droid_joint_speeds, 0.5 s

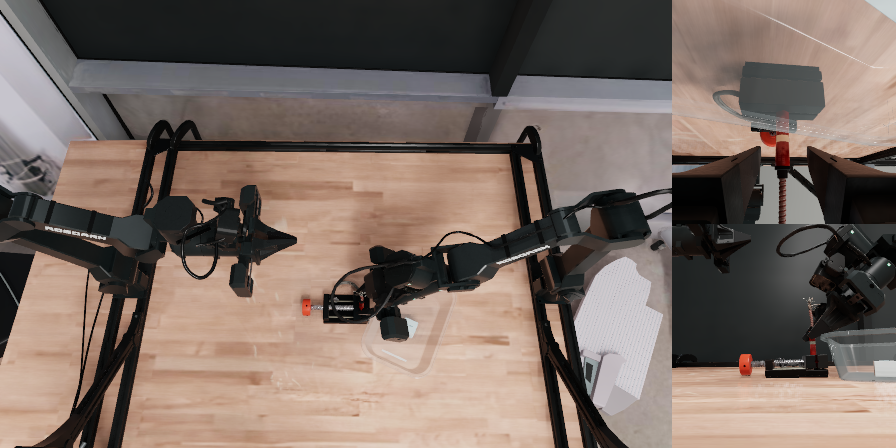R joints 7 95 43 10 -1 0, 415 51 70, 74 9 -67, -12 99 0, 36. Camera 458 333 1035, 1 -43 -90, -100 -2 0

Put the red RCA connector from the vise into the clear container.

[0.00, 0.00, 0.00, 0.00, 0.00, 0.00, 1.00]
